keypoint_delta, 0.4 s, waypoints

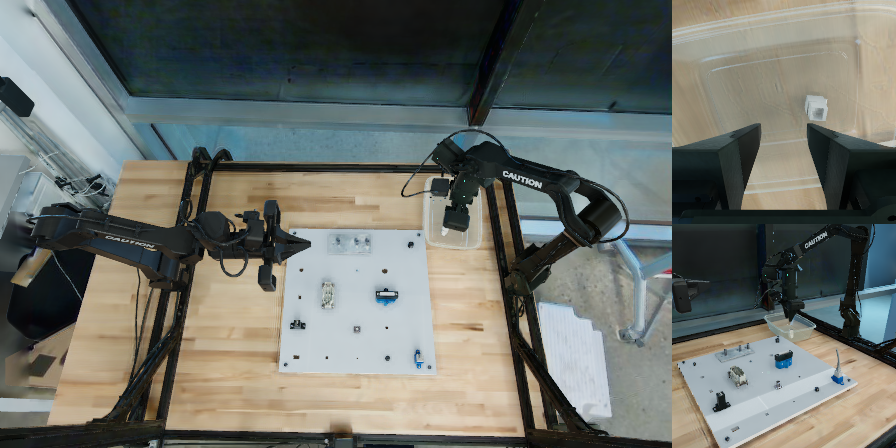R 315 961 494, 0 100 0, -27 0 -96, 38. Camera 1038, -1 90 43, 100 1 0

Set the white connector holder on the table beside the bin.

R491517471501500494497500506
